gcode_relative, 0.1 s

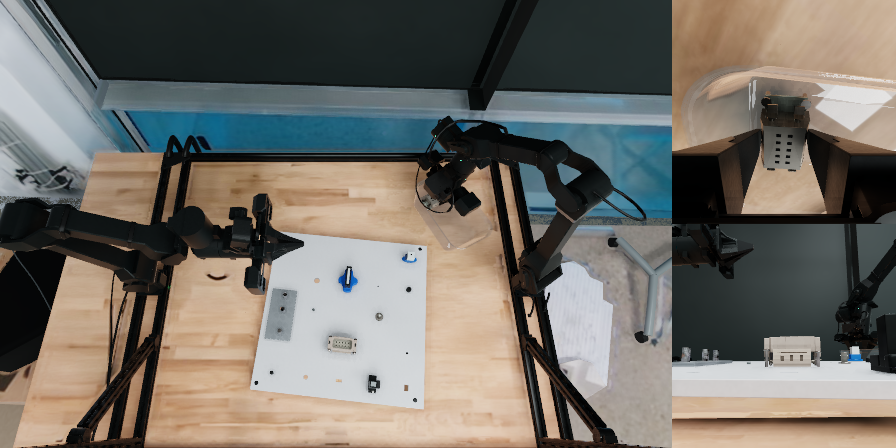R 202 -232 35, 21 8 -97, -56 82 -5, 34. Camera 465 310 1033, 1 -42 -91, -100 -1 0

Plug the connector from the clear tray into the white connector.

G91 G1 X-0.3 Y0.7 Z10.2 A0.0 B0.0 C0.0 S0.0
